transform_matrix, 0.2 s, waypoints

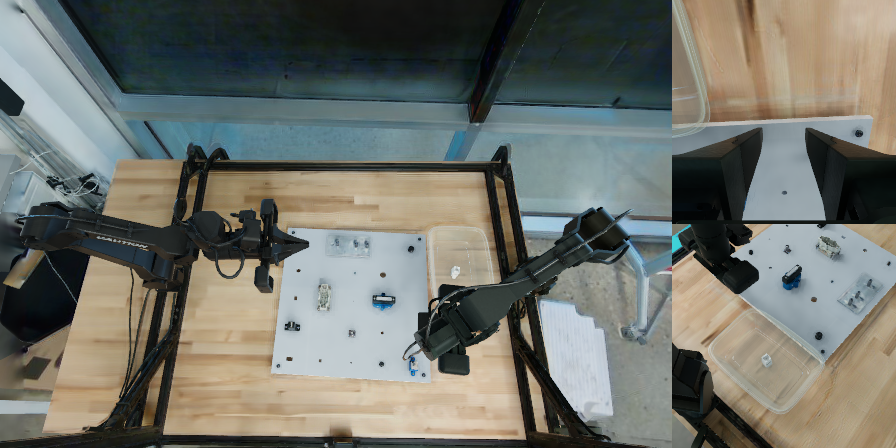R 223 139 100, 0 1 -100, 9 100 1, 35. Camera 467 290 1047, 1 -41 -91, -100 -2 -1
matrix: -0.996 0.089 0.003 0.223 0.089 0.996 0.009 0.139 -0.003 0.010 -1.000 0.100; gripper: 0.035

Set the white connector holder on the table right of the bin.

matrix: -0.994 0.105 0.001 0.217 0.105 0.994 0.009 0.112 0.000 0.009 -1.000 0.099; gripper: 0.036
